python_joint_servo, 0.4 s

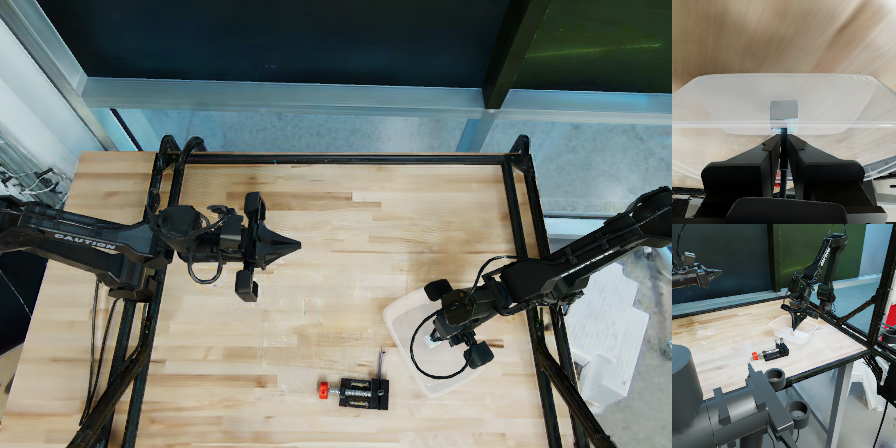R joints 19 74 24 -9 -4 -6, 258 100 44, 48 23 -85, -44 90 0, 6. Camera 472 304 1032, 0 -43 -90, -100 0 0
arm.servo_j([0.331, 1.289, 0.424, -0.153, -0.064, -0.106])
arm.gripper.move(0.006)

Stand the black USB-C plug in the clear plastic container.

arm.servo_j([0.333, 1.294, 0.421, -0.142, -0.064, -0.105])
arm.gripper.move(0.028)
